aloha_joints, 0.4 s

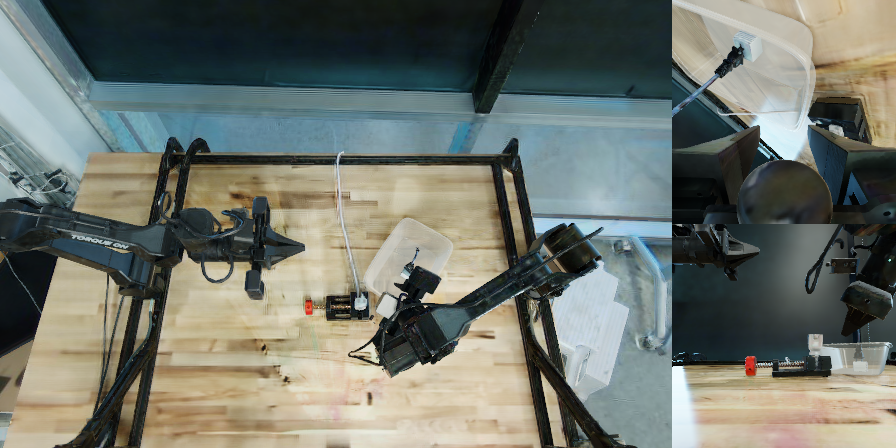R joints 27 109 74 -58 45 52, 347 43 95, 28 -65 -71, 47 74 -48, 45. Camera 480 312 1023, -1 -43 -90, -100 0 1
[0.480, 1.909, 1.287, -1.016, 0.786, 0.912, 0.57]

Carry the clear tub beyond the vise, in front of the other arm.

[0.482, 1.956, 1.329, -1.011, 0.787, 0.915, 0.57]
